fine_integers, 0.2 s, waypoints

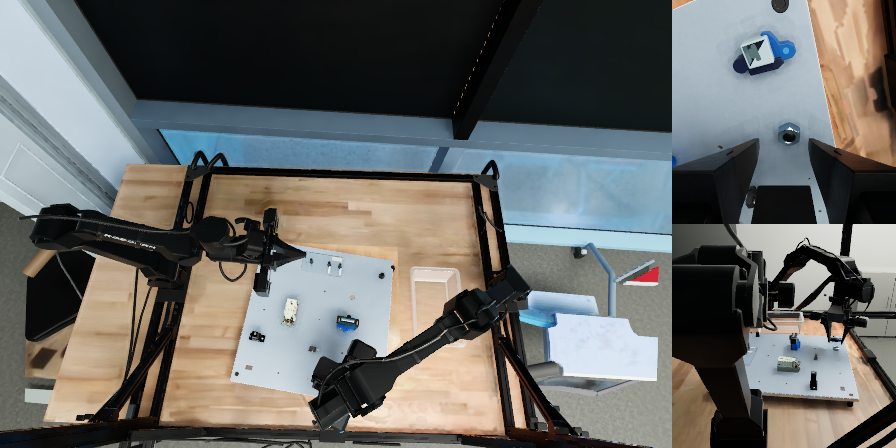R 434 253 63, 18 -8 -98, 41 91 0, 39. Camera 466 289 1026, 0 -43 -90, -100 -4 2
43388,25277,6341,6178,28807,-564,3872

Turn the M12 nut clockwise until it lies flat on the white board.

41273,24644,8892,6223,28792,-563,3954
